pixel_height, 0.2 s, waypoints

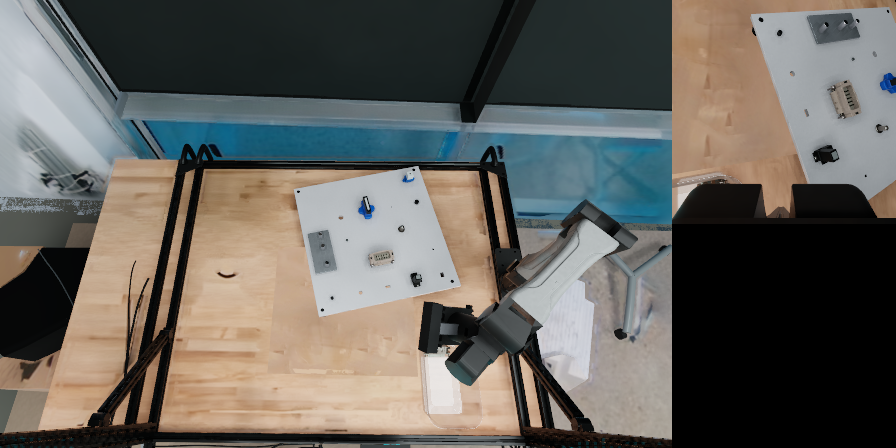R 240 902 186, -46 80 38, 14 -35 92, 0. Camera 1047, 0 91 42, 100 0 0

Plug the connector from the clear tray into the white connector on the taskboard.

R448329143497500502546
